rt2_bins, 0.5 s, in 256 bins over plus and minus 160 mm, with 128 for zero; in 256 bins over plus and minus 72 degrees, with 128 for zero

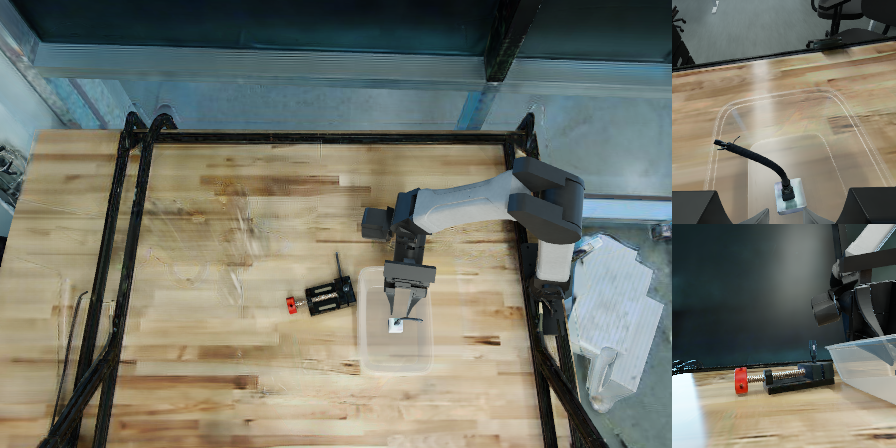R 308 54 39, 10 86 -50, 99 -14 -4, 29. Camera 447 294 1083, -1 -38 -93, -100 0 1

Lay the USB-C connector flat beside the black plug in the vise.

0 129 128 128 128 128 128 156
